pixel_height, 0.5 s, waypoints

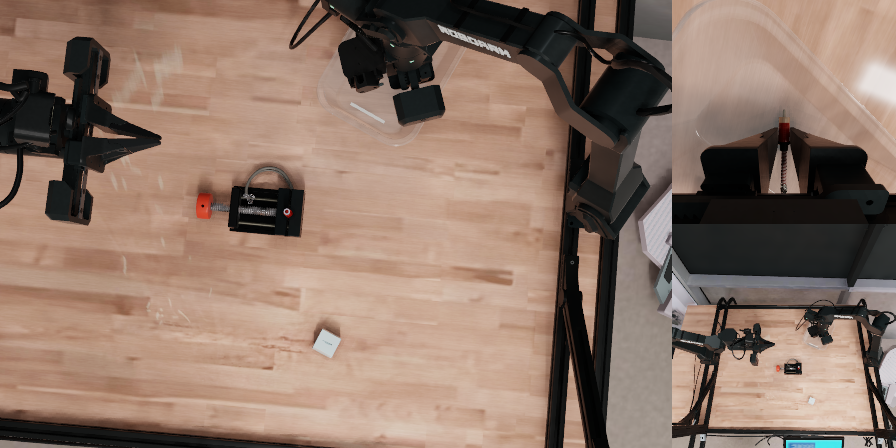R 96 1036 299, 9 100 3, 22 1 -97, 10. Camera 1054, 0 100 8, 100 0 0

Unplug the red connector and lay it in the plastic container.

R407066019500500500531
